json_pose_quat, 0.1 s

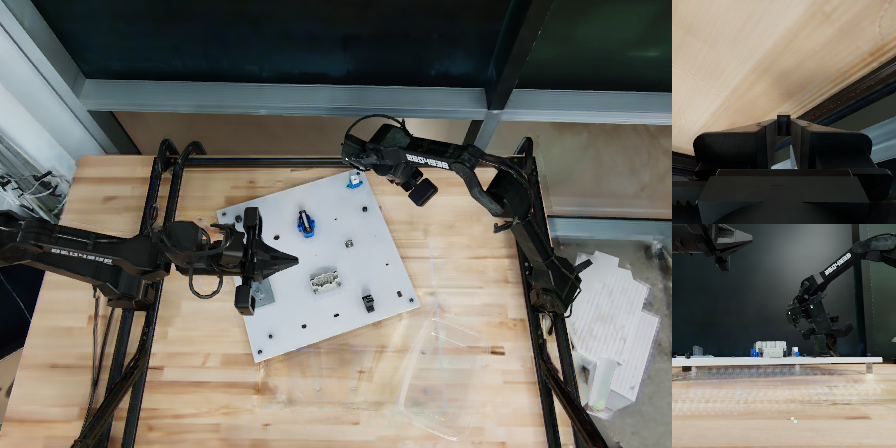R 288 -304 54, -43 -35 -83, 63 -78 0, 10. Camera 451 293 1053, 2 -42 -91, -100 -1 -1
{"arm": {"position": [0.288, -0.304, 0.054], "rotation": [0.098, 0.903, 0.320, -0.271], "gripper": 0.010}}

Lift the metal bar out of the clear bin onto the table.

{"arm": {"position": [0.287, -0.305, 0.040], "rotation": [0.098, 0.901, 0.323, -0.272], "gripper": 0.006}}
